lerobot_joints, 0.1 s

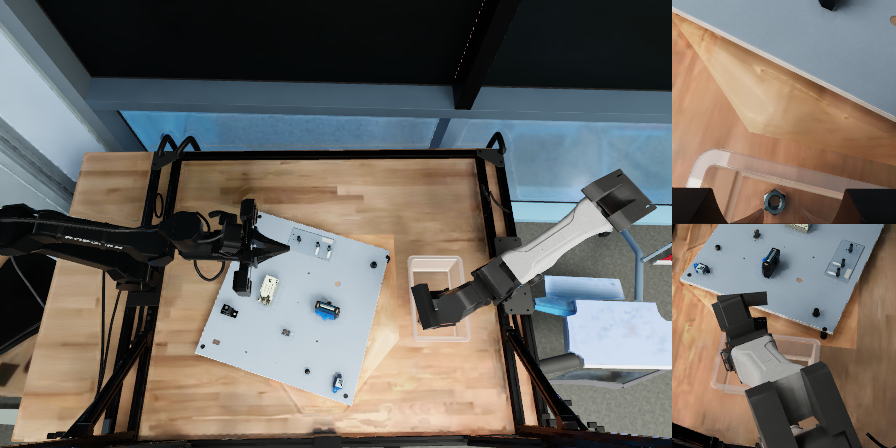R joints 30 69 24 -11 11 14, 220 103 24, 56 11 -82, 22 -98 1, 30. Camera 454 304 1069, -1 -39 -92, -100 0 1
{"j1.pos": 30.0, "j2.pos": 69.4, "j3.pos": 24.4, "j4.pos": -11.2, "j5.pos": 10.7, "j6.pos": 14.1, "grip.pos": 40}

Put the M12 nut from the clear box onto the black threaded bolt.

{"j1.pos": 30.5, "j2.pos": 71.1, "j3.pos": 23.5, "j4.pos": -6.8, "j5.pos": 10.8, "j6.pos": 14.5, "grip.pos": 40}
